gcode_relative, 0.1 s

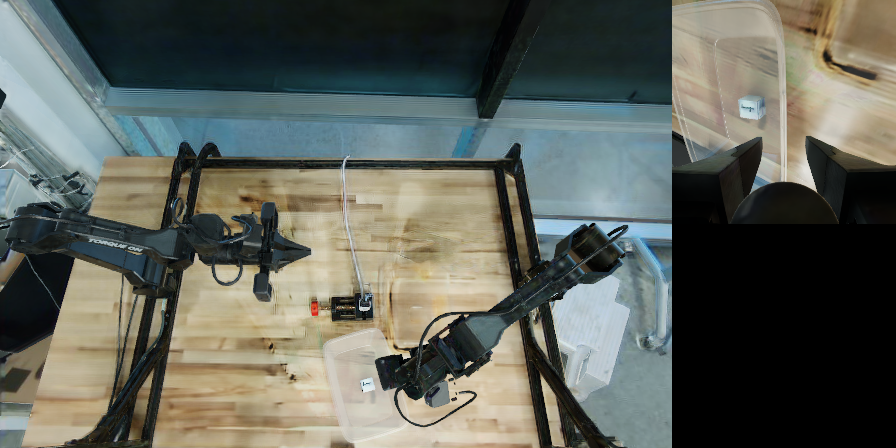R 338 201 90, 35 9 -93, -90 -25 -36, 37. Camera 474 301 1034, 1 -42 -91, -100 -2 -1

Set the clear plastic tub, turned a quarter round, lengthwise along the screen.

G91 G1 X4.0 Y0.5 Z-9.1 A0.1 B-0.4 C0.1 S37.4
